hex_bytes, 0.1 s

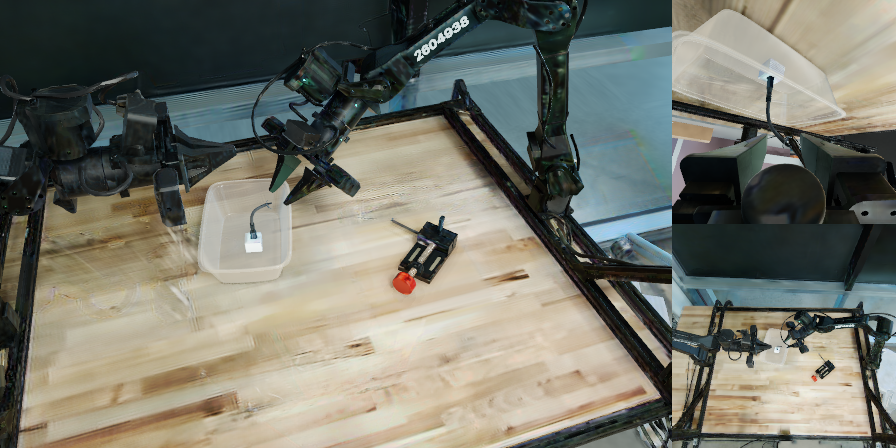R -89 584 663, -61 62 -49, 70 13 -71, 33. Camera 700, 0 70 71, 100 1 0

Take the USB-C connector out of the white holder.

83F77F85077C7F97EA9A3
